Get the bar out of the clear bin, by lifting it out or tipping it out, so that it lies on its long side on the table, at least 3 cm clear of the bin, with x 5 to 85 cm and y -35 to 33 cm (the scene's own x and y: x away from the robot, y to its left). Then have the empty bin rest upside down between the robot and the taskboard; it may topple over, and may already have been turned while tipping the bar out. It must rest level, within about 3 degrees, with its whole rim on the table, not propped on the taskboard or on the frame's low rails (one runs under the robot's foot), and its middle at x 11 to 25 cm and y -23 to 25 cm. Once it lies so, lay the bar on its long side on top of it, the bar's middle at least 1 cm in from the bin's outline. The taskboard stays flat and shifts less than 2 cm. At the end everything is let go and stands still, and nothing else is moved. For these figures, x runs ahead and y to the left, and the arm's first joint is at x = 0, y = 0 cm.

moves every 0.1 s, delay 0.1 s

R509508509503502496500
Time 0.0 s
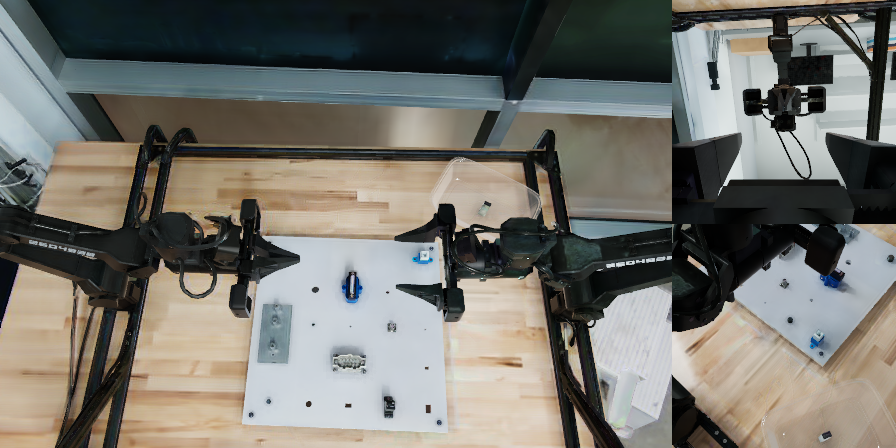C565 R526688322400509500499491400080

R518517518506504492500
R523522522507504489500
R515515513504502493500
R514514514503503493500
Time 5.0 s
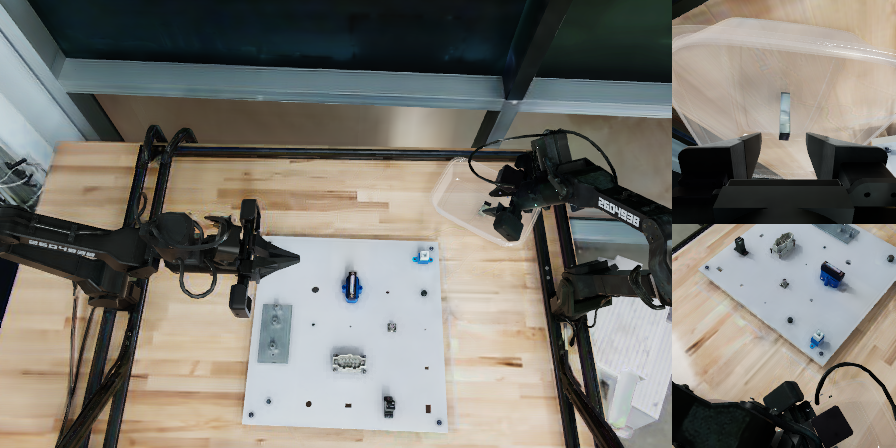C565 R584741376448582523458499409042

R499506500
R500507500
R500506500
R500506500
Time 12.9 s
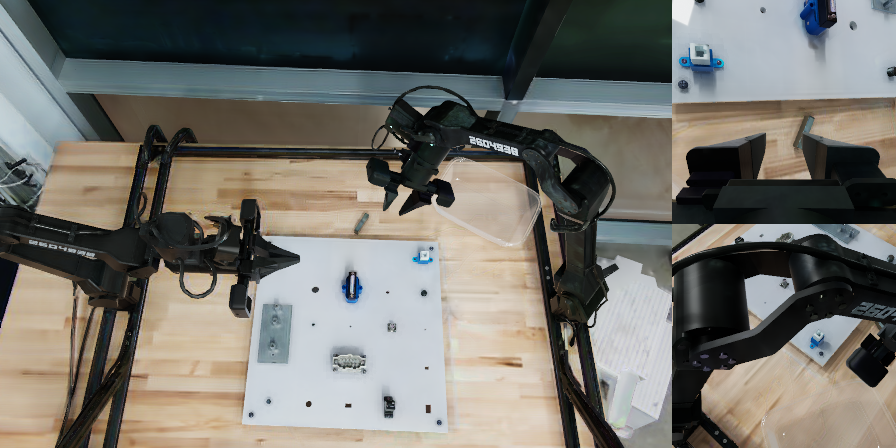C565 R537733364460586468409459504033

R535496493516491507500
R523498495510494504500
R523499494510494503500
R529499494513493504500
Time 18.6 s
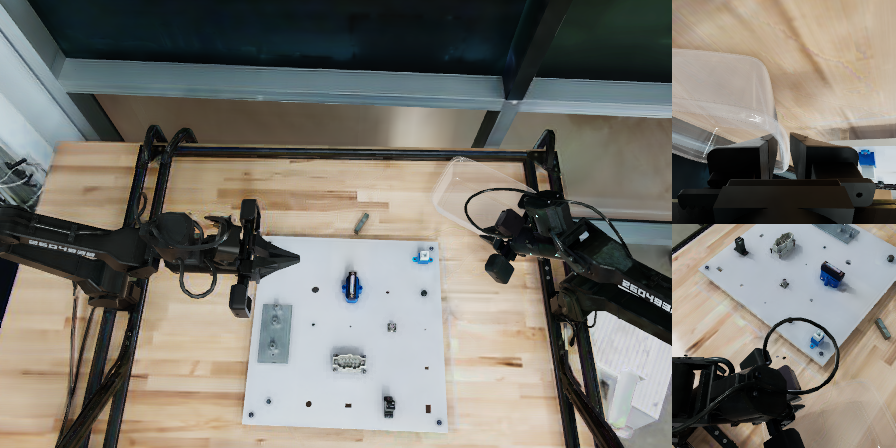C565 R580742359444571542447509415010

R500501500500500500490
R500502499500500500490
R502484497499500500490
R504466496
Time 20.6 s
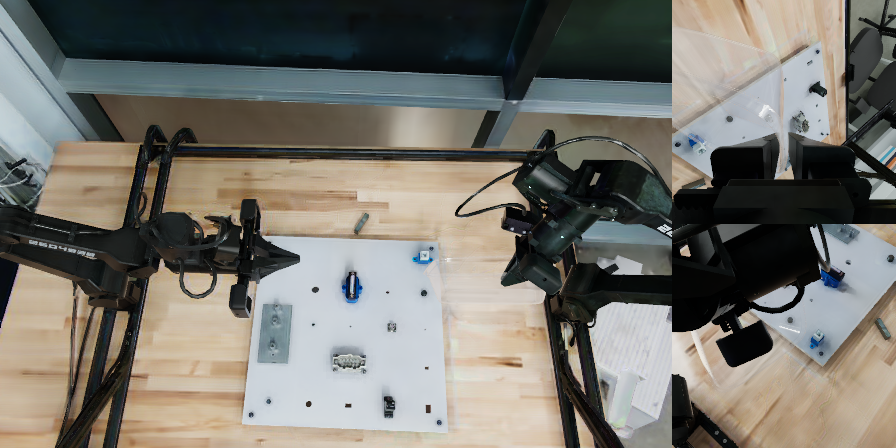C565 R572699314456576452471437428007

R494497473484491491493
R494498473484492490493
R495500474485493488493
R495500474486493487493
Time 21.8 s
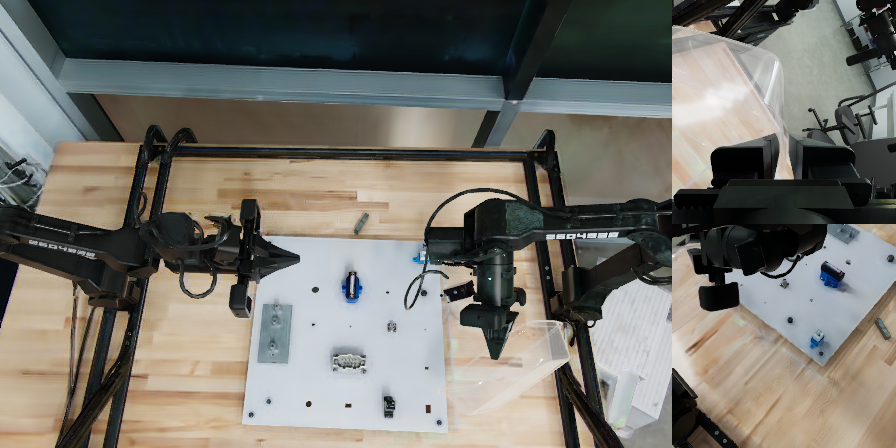C565 R567704284509545411441431459007

R497515482491499481493
R497516483492500482493
R498518484493501481493
R498520485493501481493
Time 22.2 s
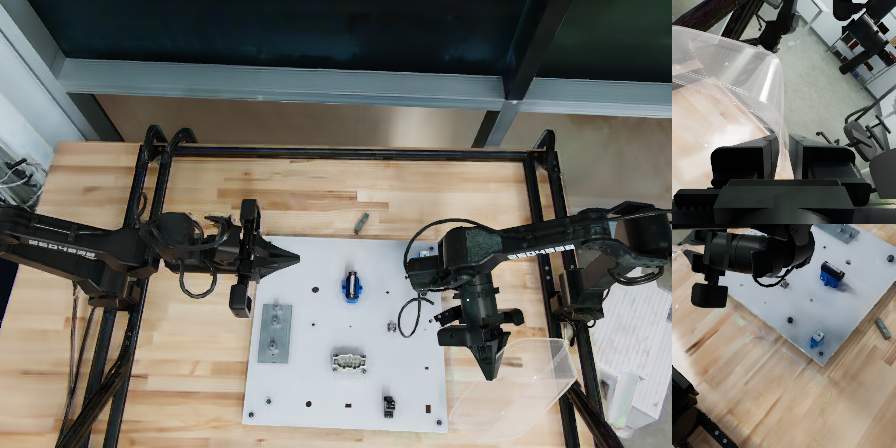C565 R566711277518531407424444466007

R499521489494502482493
R499519492495503485493
R499516494496503488493
R500513496497502491493
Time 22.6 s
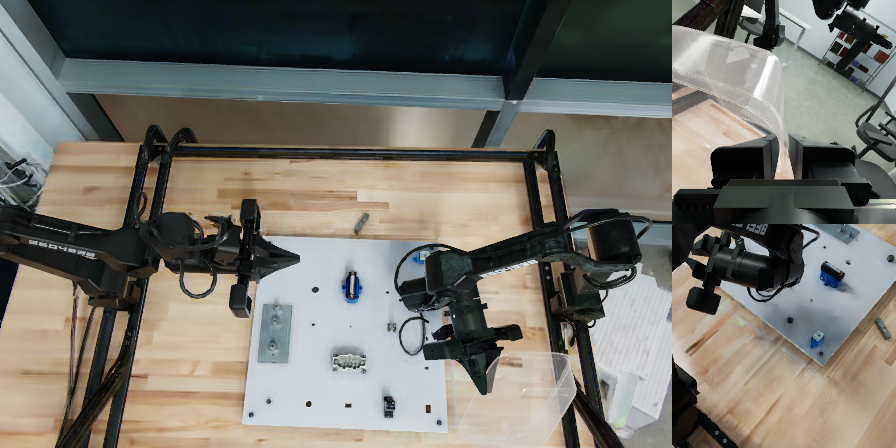C565 R566718274520520404412461473007

R500511498498502493493
R500509499499502495493
R499507499499501496493
R499507499499501496493
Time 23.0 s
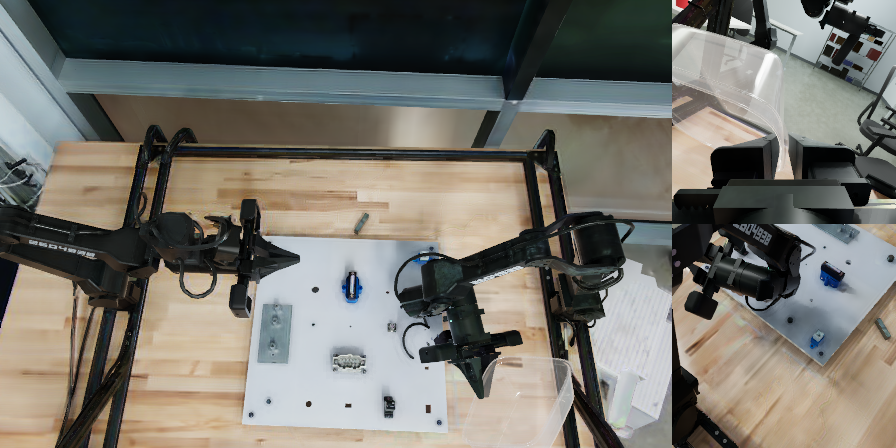C565 R566722273519516403408468476007

R500506499499501497493
R500506499499501497493
R500506499499501497493
R500504500
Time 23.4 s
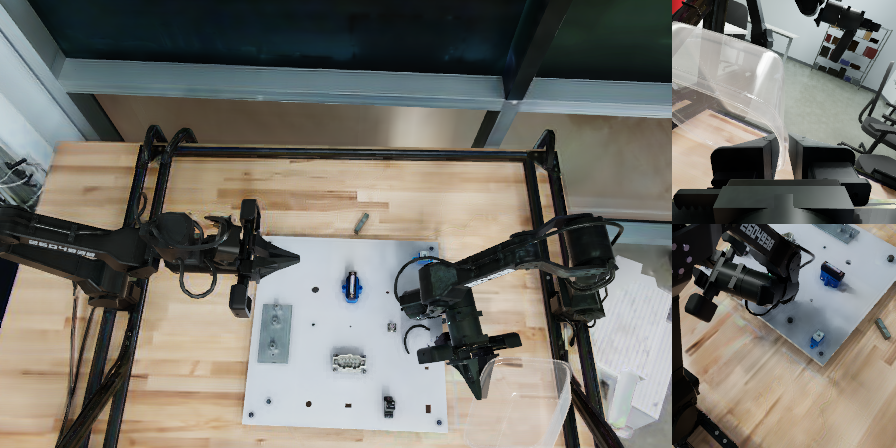C565 R566724272518513403406472479007

R500502500
hold
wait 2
R500501500500500500515
R500501500500500500515
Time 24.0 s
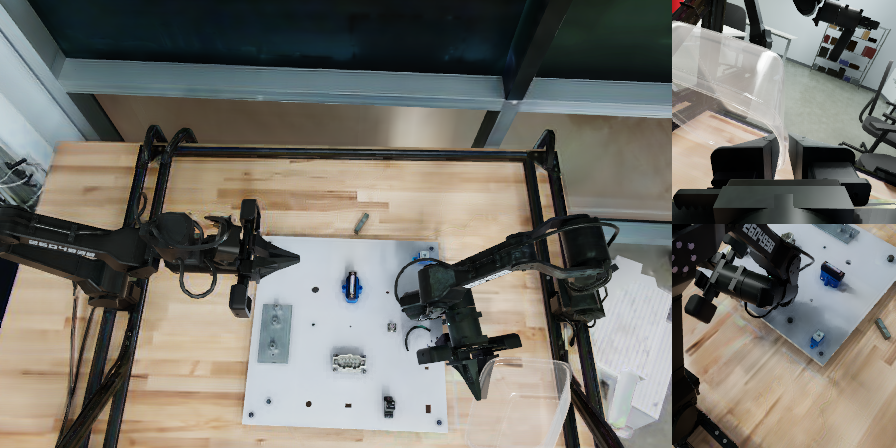C565 R566724272518513403406473479008

R500500500500500500513
hold
hold
hold
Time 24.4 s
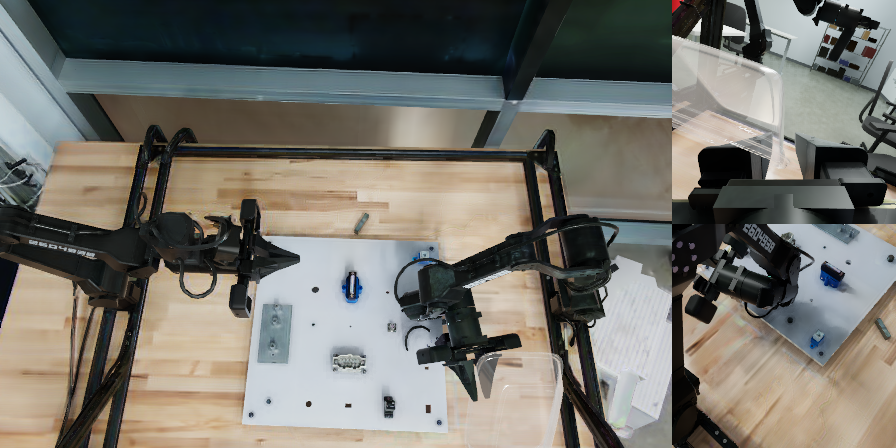C565 R566724272518513403406473479021

hold
R498503502503503499500
R497506505506507497500
R495509508509510495500
R495510509510511496500
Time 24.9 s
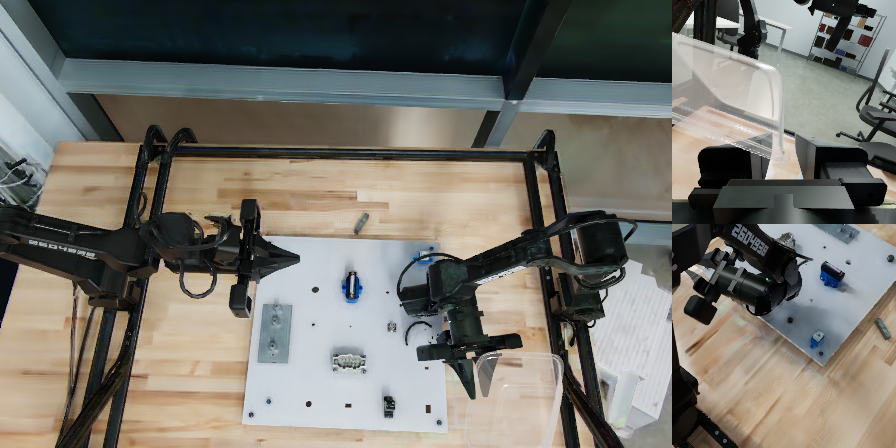C565 R565726274511520403404478484021

R496510511511512494509
R496512512512513493509
R496512514512513493512
R498511514512513492508
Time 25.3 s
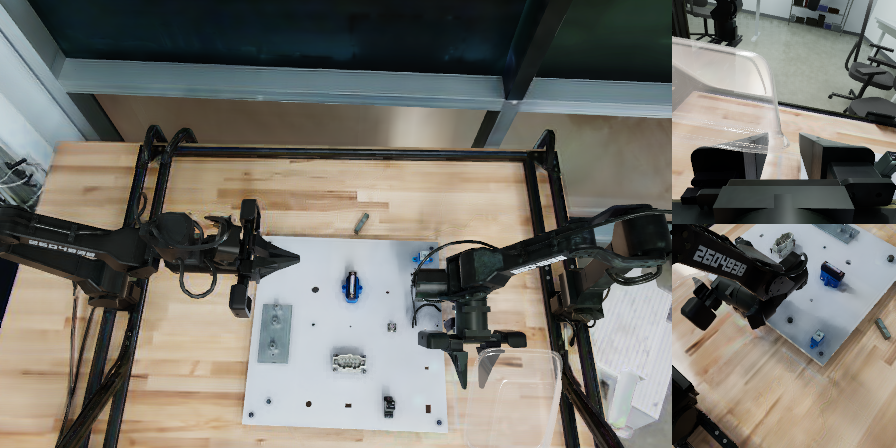C565 R564730278497535407401488499031

R499511516511513492511
R500511517511513492508
R500510518512512491508
R501510518512512490500
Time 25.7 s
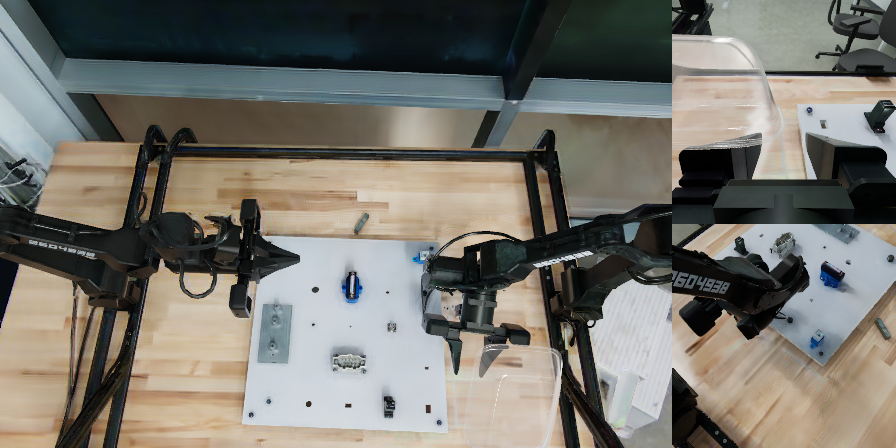C565 R564734285486551415401498514043

R503509520512512490500
R505509522512512489500
R506508525512510490500
R507507528513510489500
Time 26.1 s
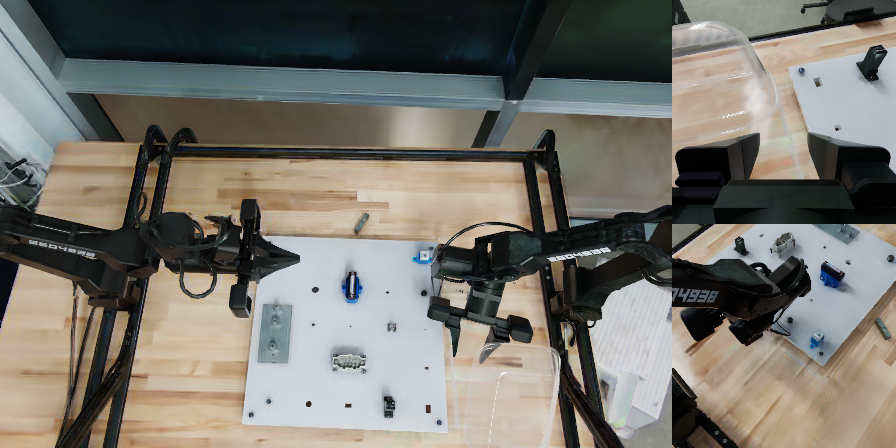C565 R566737293483567428405508530045

R509504532513508489500
R510501535513506490500
R507500525509504494500
R507494523507501495500
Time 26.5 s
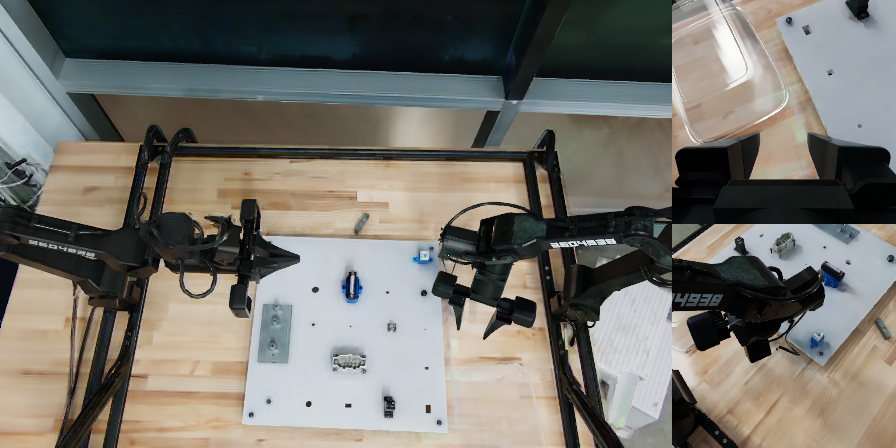C565 R570738304487580441409515540045

R507489525506500496500
R508488525506499496500
R506494514504499497500
R504486518504497498500
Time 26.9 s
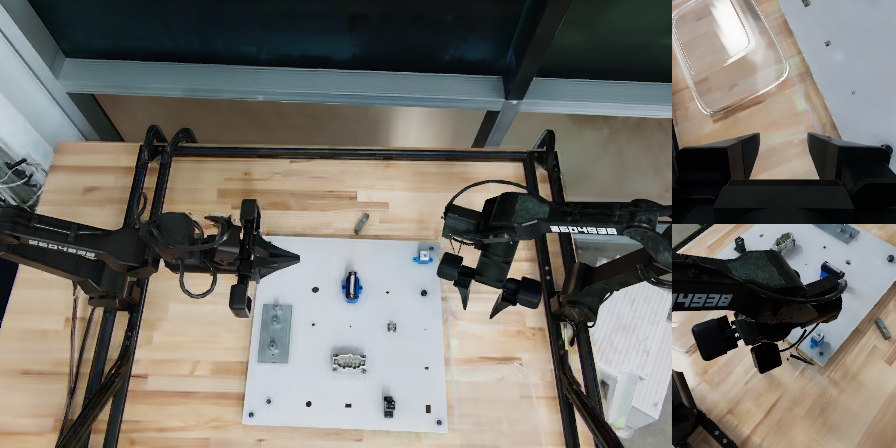C565 R572734313491584447410516540045

R508476527505495498500
R506481520504496499500
R502494506
hold
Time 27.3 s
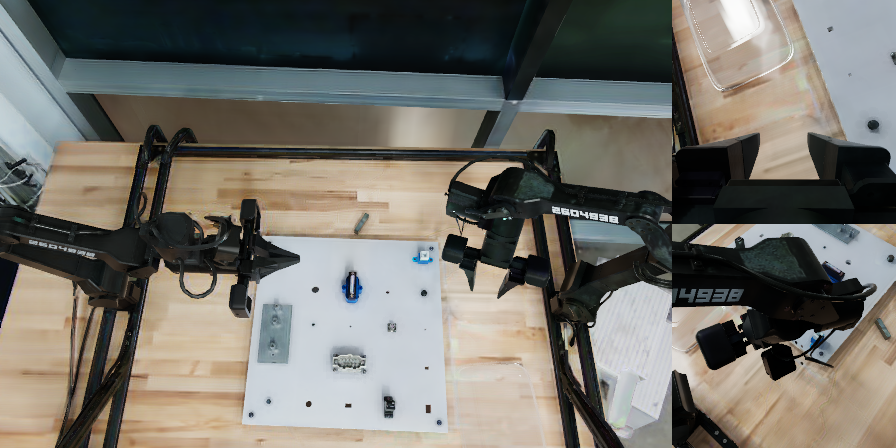C565 R573728319495587451408515536045

hold
hold
hold
R487500509502500500500
R475501517504500499500
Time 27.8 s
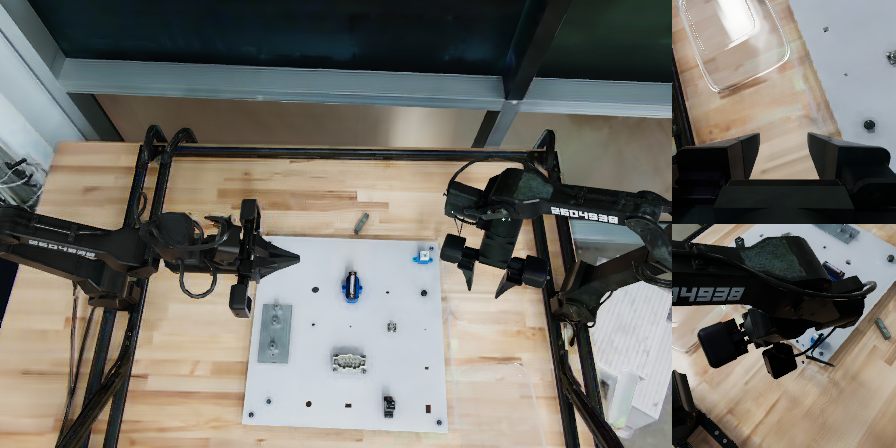C565 R570728321496587452408516536045

R468501521506500499500
R469502521506500499500
R469502521506501500500
R470503522505501500500
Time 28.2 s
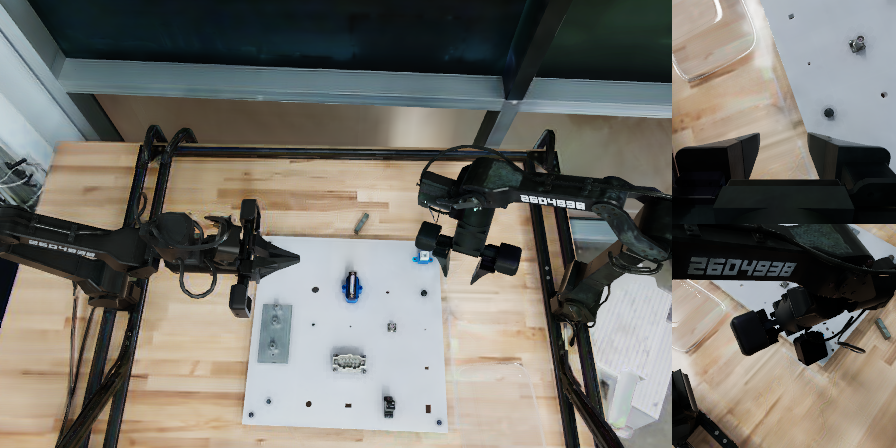C565 R559729329497591458408514538045

R482502513503500499500
R482502513503501499500
R476503518504501499500
R470503523505501500500
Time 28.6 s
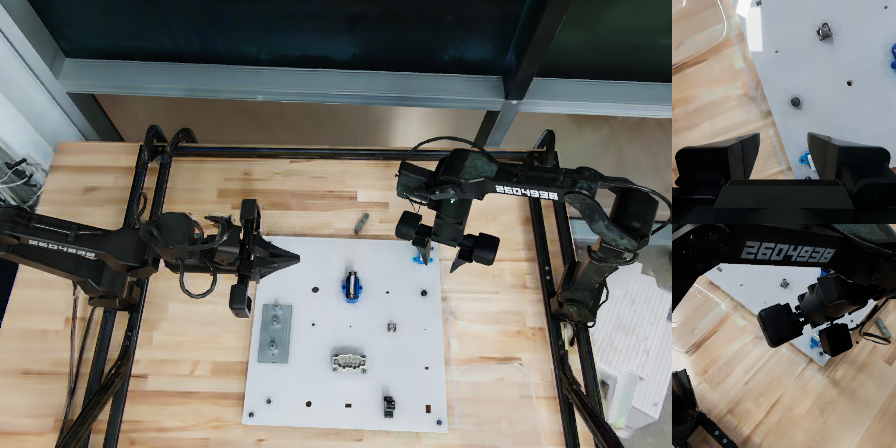C565 R549730336497593463409513540045

R481502514504501500500
R482502514504502500500
R477503519504502499500
R471503524505502499500
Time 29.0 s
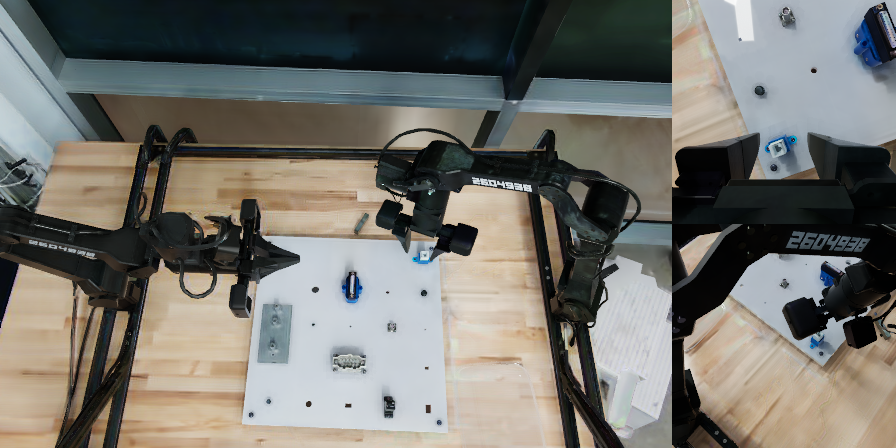C565 R541731342497595468410511542045

R483502514503501499500
R484503514504501499500
R478505519505502499500
R472506524506503499500
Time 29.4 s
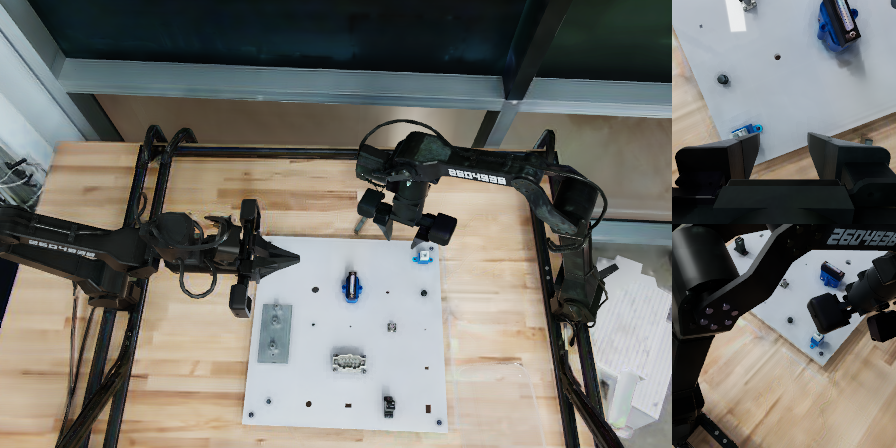C565 R531734350498597475411509545045

R483504515504502499500
R484506516504502500500
R480510520505502499500
R475512524507503499500
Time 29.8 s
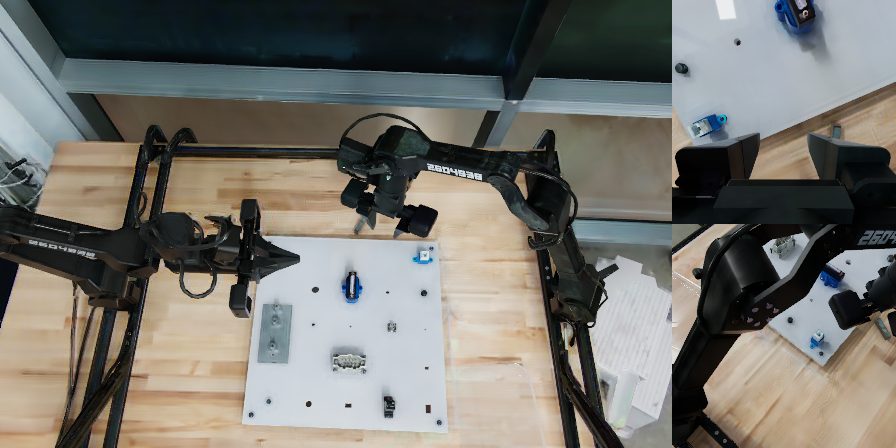C565 R523737357498598482413507548045

R485507515505502499500
R490512511505502499500
R490518512506502499500
R490520511506502499500
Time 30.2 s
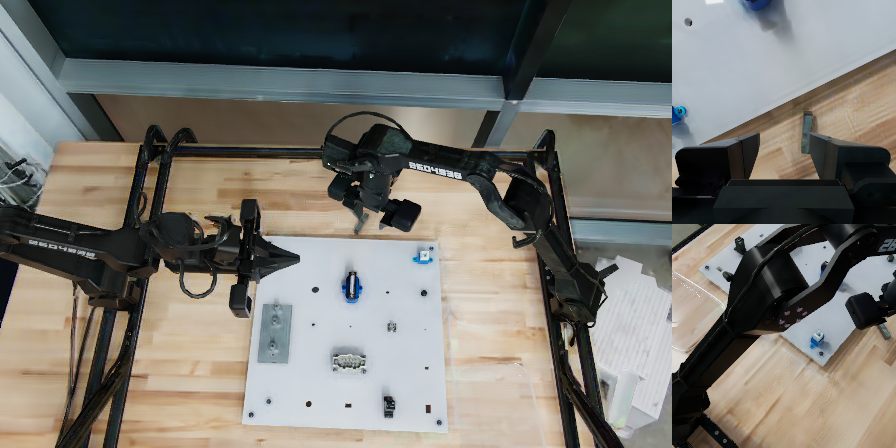C565 R519743362499599489414505551045

R491516510506502499500
R494511507504501500500
R496511504503500500500
R498510502502500500500
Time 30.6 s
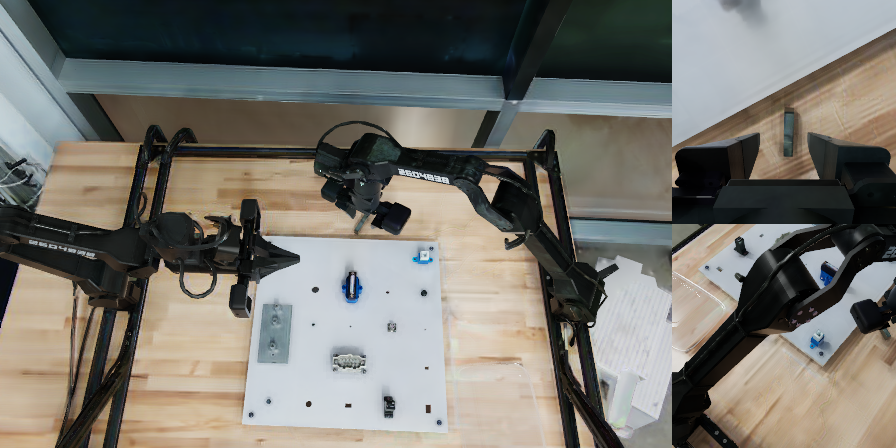C565 R516748365499600495415502552045

R499509501502501500500
R500507500502501500500
R500506500
R499506501502500500500
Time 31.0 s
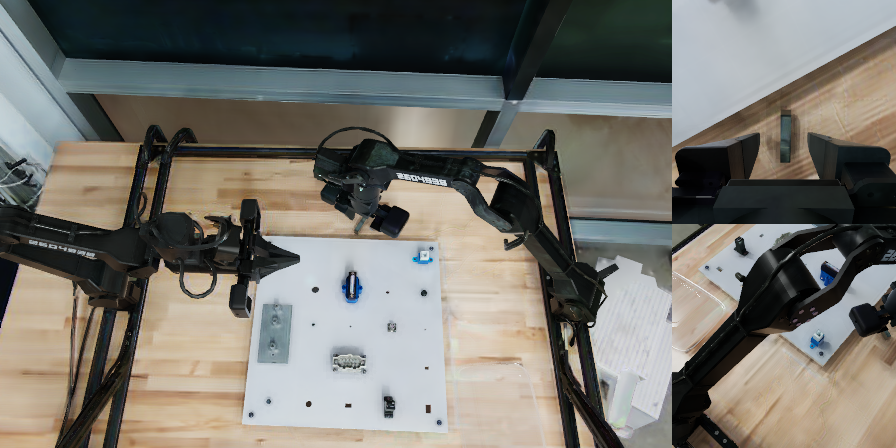C565 R516751365500600497415501553045

R499506500
R500506501502500500500
R500503500
hold
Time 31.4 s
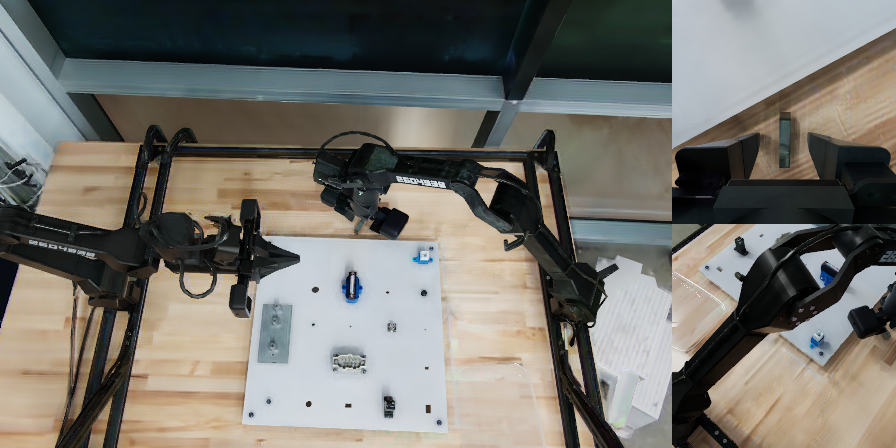C565 R516753365499600499415500553045

hold
hold
R500500500500500500460
R500501500500500499460
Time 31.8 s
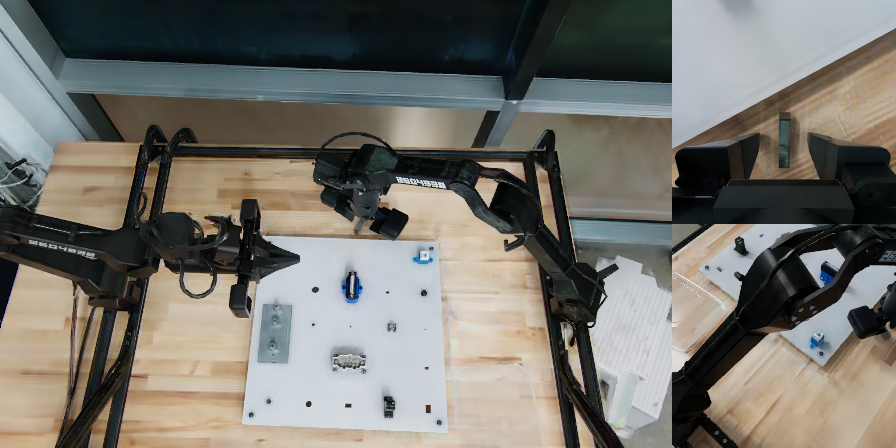C565 R516753365499600499415500553033

R500500500500500500466
R501500500500500500486
R499500500500500500490
R500501500500500500490
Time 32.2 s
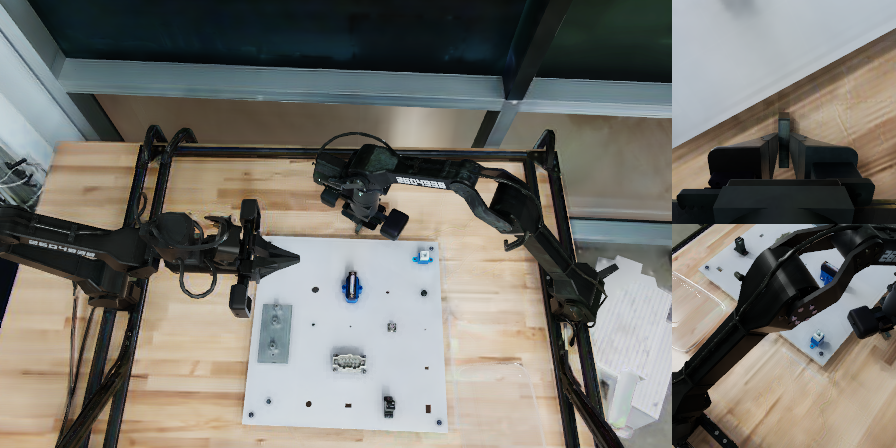C565 R516753365500600499415500553010

R500500500500500500490
R503480496
R504458493
R509450481
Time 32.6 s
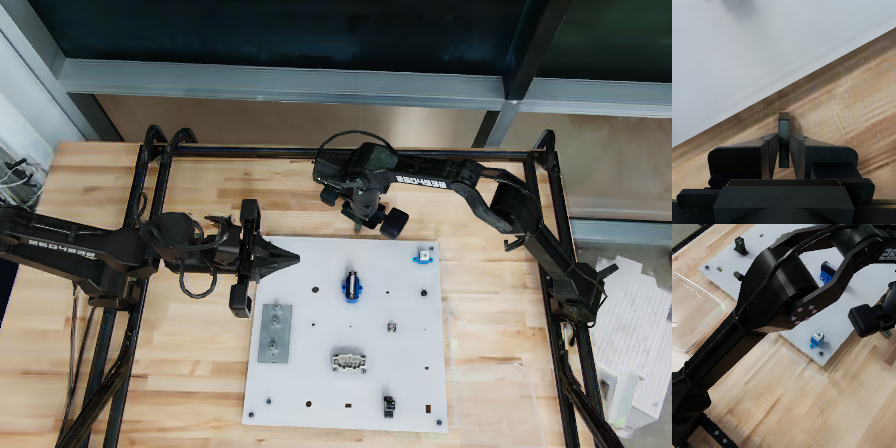C565 R517746364500600499415501553010

R514453470500499501490
R517470466500497501490
R517482467500496501490
R516489468500496500490
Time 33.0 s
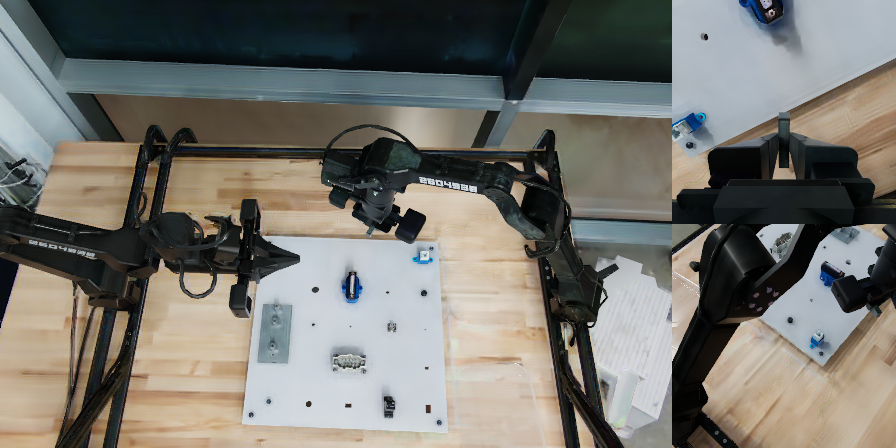C565 R523732352500600499413500550010

R509492480
R510495479500497501490
R515497474500495500490
R518496467500494500490
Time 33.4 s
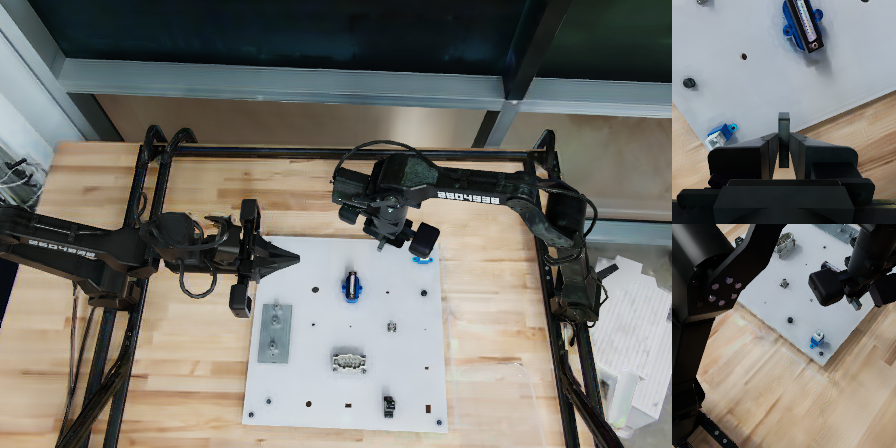C565 R529729340500600499410500544010

R512498479500496500490
R512499479500496501490
R515499473500494501490
R518500467500493500490
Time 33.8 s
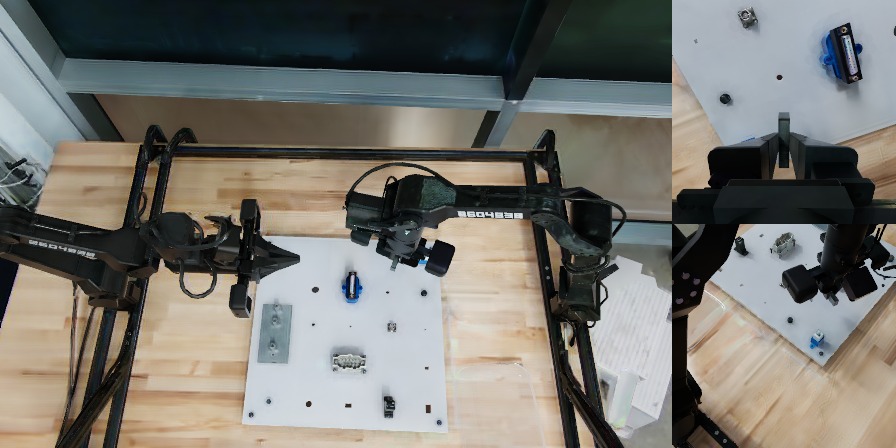C565 R534729332499600499408500538010

R512500479500495500490
R512501479500495501490
R515501474500493501490
R519502467499491500490
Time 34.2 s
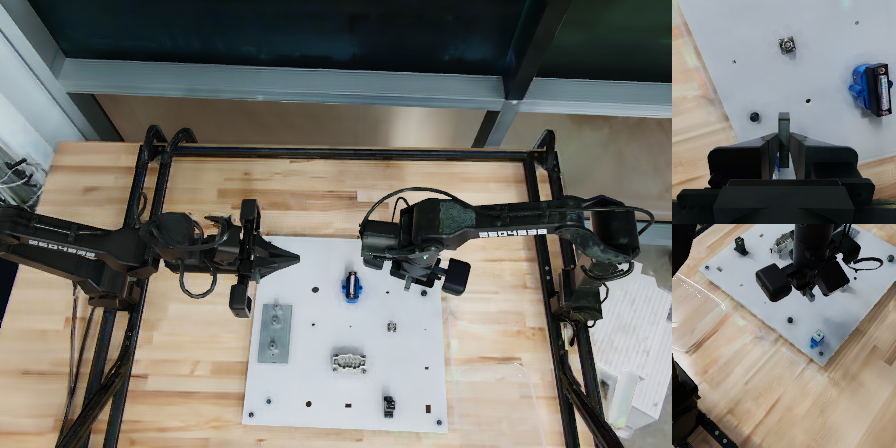C565 R540729322499600500405499530010

R513501478499494500490
R513502479500493500490
R516501475500491501490
R520502468500490500490
